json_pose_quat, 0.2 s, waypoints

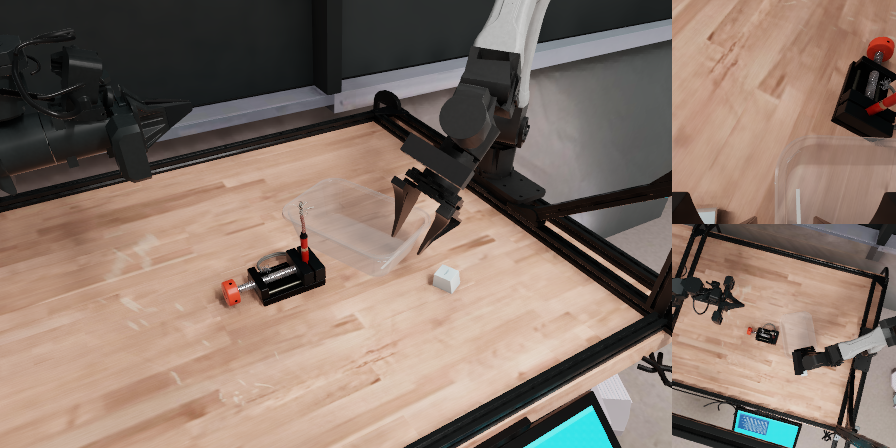R 270 114 55, 66 7 -75, 39 -88 26, 44. Camera 676 622 545, -39 -71 -59, -88 48 0
{"arm": {"position": [0.270, 0.114, 0.055], "rotation": [0.051, 0.905, 0.236, 0.351], "gripper": 0.044}}

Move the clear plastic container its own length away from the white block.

{"arm": {"position": [0.266, 0.113, 0.048], "rotation": [0.047, 0.908, 0.244, 0.339]}}
